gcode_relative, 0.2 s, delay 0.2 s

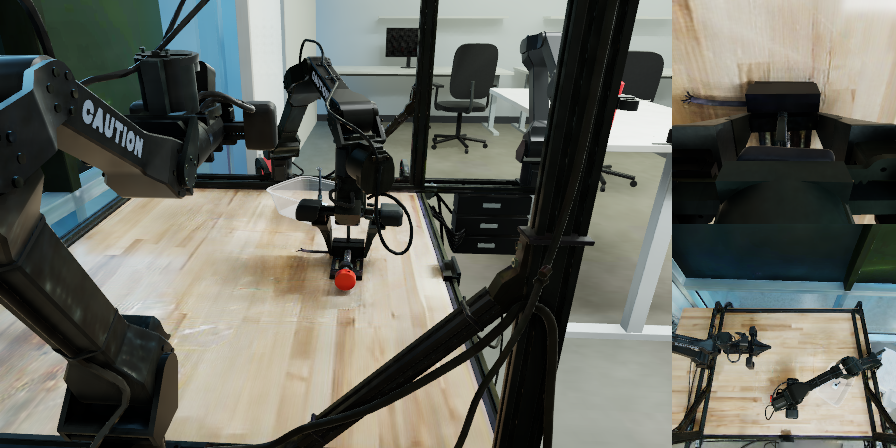R 440 185 25, 5 -2 -100, 5 100 -2, 58. Camera 1237 191 414, -92 -3 -39, -4 100 0

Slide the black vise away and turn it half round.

G91 G1 X1.4 Y0.1 Z7.4 A0.0 B0.0 C0.0 S44.2
